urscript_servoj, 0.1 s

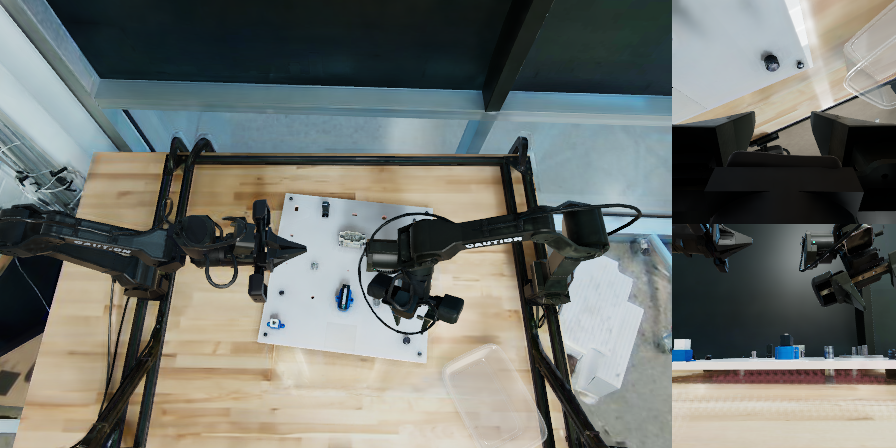R joints -2 102 73 -61 -37 -63, 320 94 118, 3 60 -80, -88 39 26, 49. Camera 467 283 1053, 1 -41 -91, -100 0 -1
servoj([-0.0290, 1.7747, 1.2705, -1.0583, -0.6488, -1.0959])
rq_move(99)

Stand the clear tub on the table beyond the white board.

servoj([0.0417, 1.8261, 1.3142, -1.1399, -0.6861, -1.2183])
rq_move(97)
